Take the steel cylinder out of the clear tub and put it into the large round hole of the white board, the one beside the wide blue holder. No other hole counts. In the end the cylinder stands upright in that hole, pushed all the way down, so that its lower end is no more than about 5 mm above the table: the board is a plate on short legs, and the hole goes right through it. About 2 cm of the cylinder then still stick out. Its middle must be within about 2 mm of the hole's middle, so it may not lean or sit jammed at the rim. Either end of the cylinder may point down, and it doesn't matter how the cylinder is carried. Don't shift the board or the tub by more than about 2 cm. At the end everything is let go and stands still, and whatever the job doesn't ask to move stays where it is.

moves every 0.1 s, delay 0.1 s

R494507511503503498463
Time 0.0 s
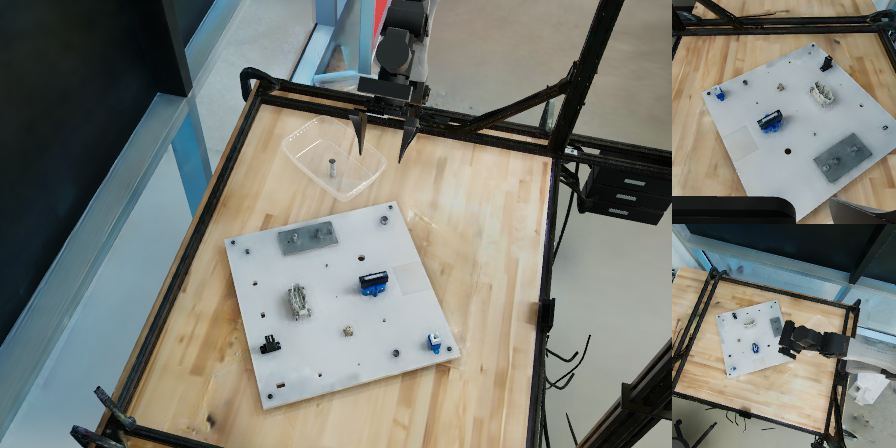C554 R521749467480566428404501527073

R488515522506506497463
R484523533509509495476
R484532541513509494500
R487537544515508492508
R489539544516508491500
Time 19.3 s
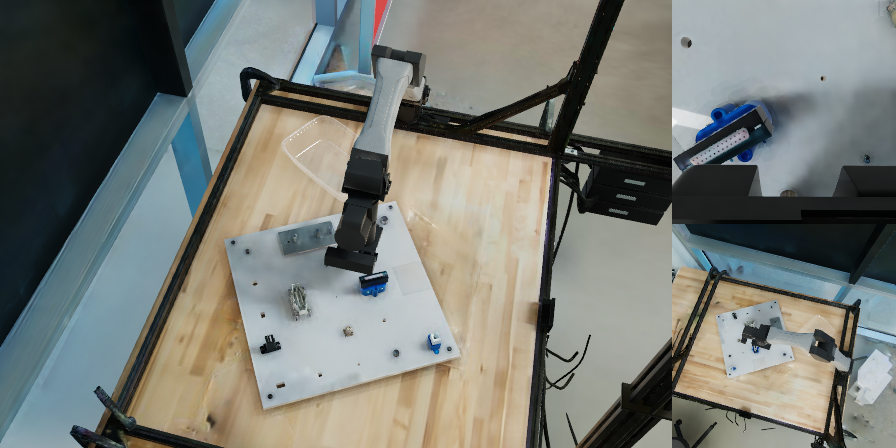C554 R514799445496598483403501526013

R500504501
R500504501
R500504501
R500504500501502500521
R500504500501502500521
R500504500501502500520
R496504501
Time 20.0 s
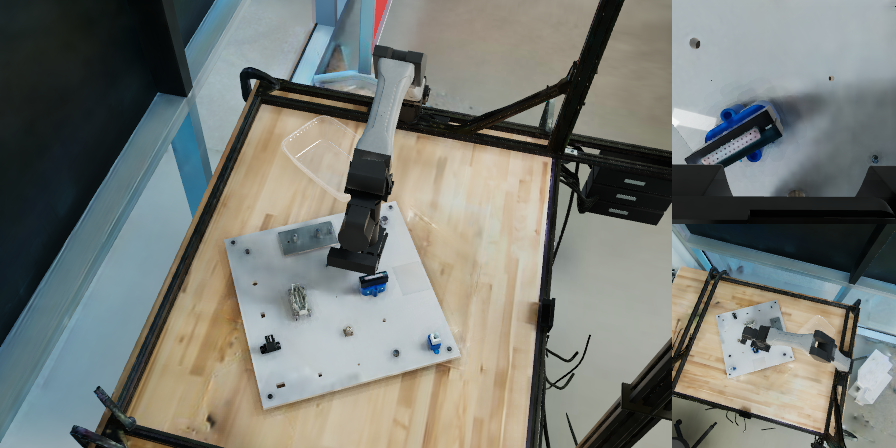C554 R516799445497598483403501526034

R495504502
R495504502
R496504501
R497487506
R499469510
R500453515
R502436516
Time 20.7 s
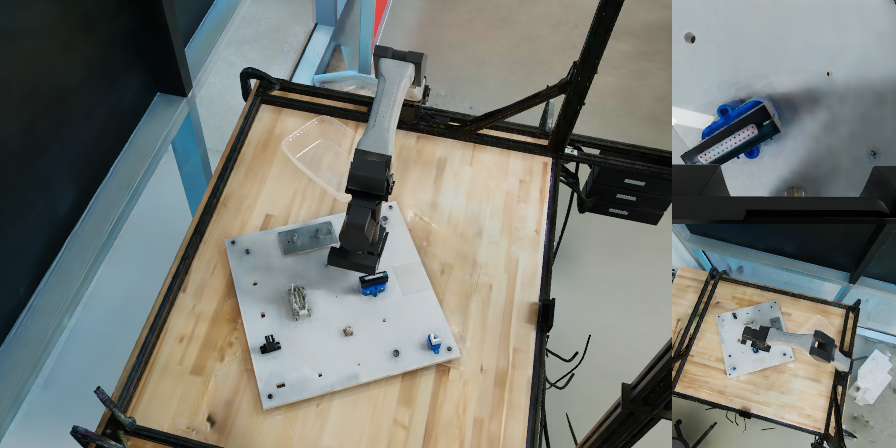C554 R515799447496599486404500527034

R505440508496499500500
R507449503494499500500
R507463502495499500500
R507474501496499499500
R506476499496499500500
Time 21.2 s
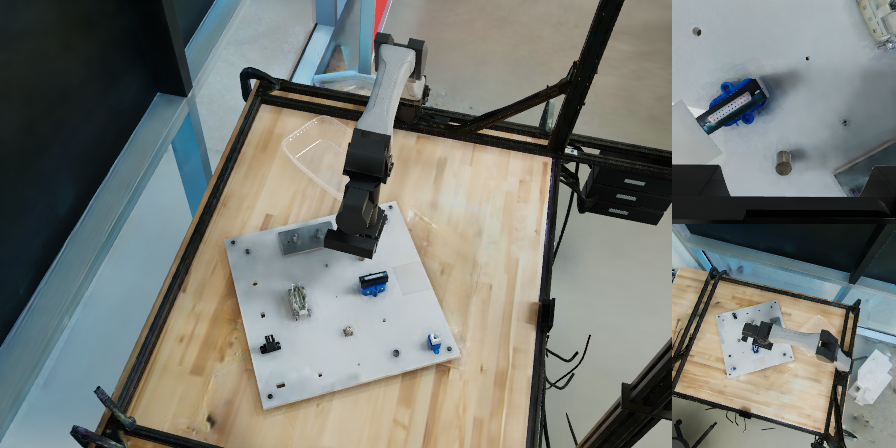C554 R514789450495599487404499528034

R506476497495499500500
R506477496495499500500
R504481496495499500500
R503488497497499500500
R503498500
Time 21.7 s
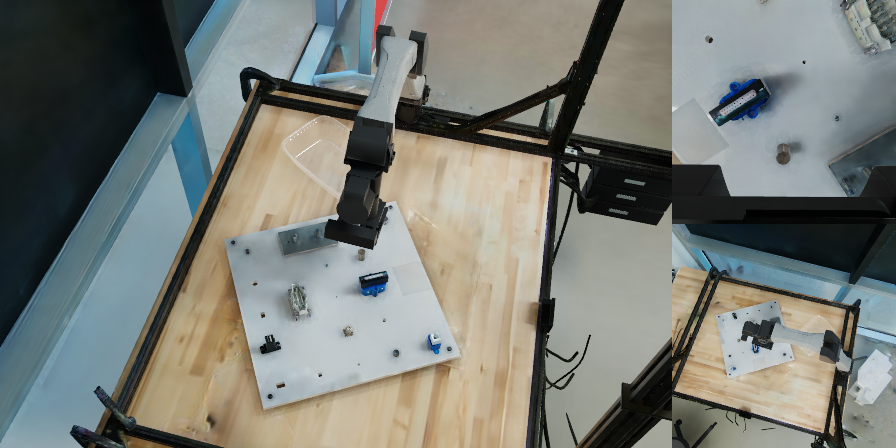C554 R514783450494598484404499528034

R503505501
R503506501
R503506500
R503506501
R502506501
R501506501
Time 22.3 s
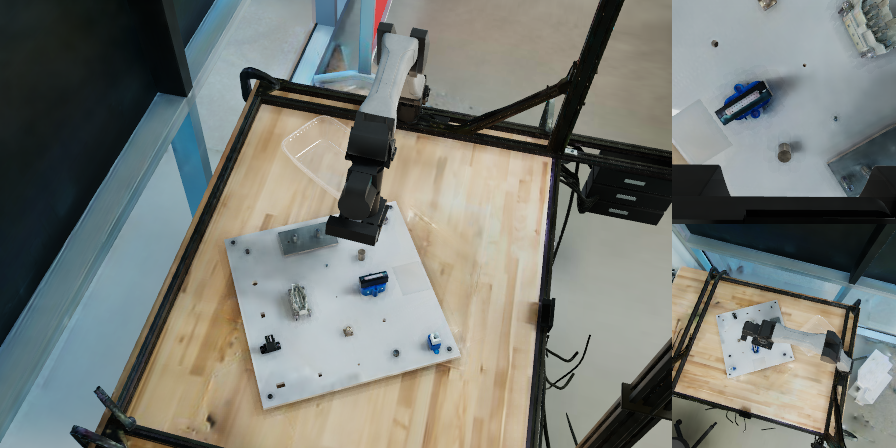C554 R515782449494598483404499528034

R501505501
R500505501
R500505501
R500505501
R500505501
R500504501
R500503500
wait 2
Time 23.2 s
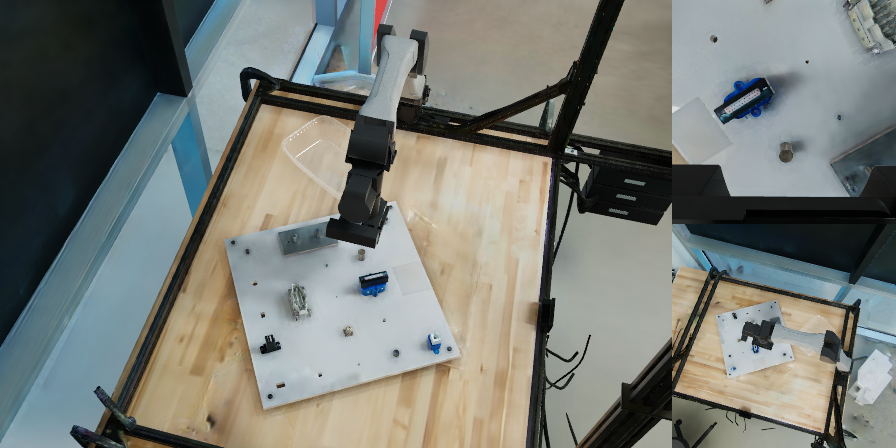C554 R515783450495599484404500528034

hold
hold
hold
hold
hold
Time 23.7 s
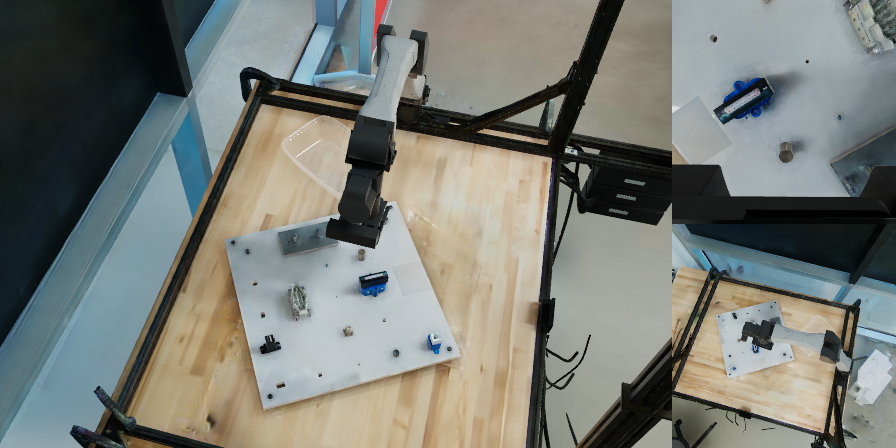C554 R515783450495599484404500528034

hold
hold
hold
hold
hold
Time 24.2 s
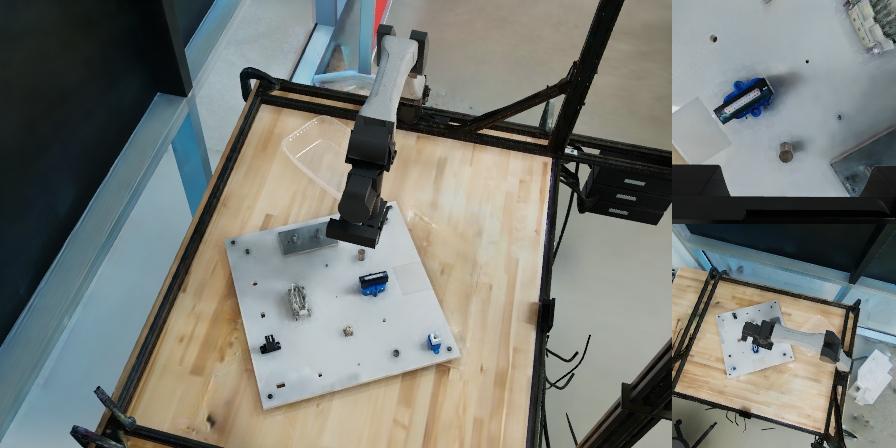C554 R515783450495599484404500528034

hold
hold
hold
hold
hold
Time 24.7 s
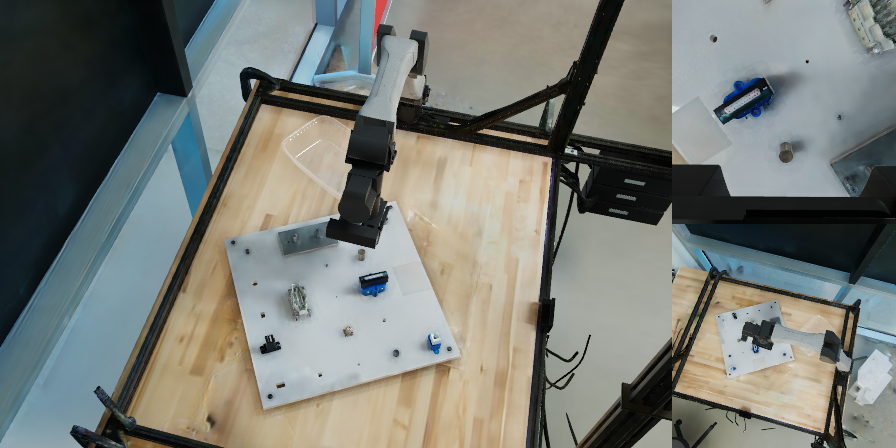C554 R515783450495599484404500528034

done
